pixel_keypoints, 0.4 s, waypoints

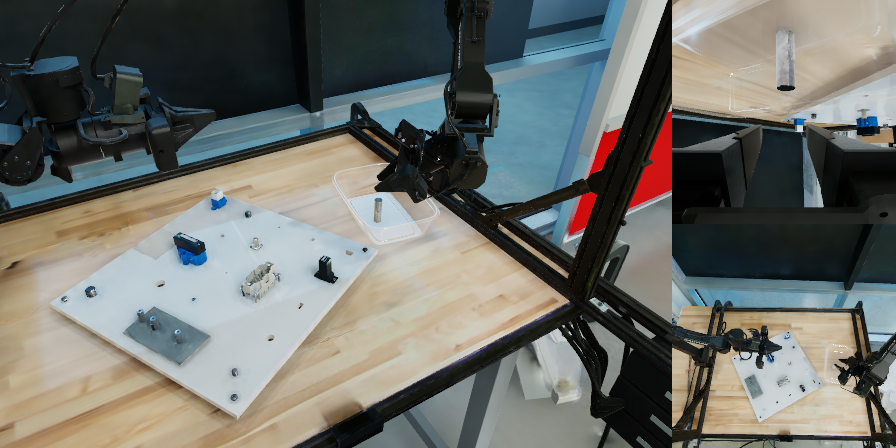R 88 -80 944, -79 40 47, -18 58 -80, 36. Camera 588, 0 -81 -59

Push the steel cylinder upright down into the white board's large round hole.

R598426529546455529542480525
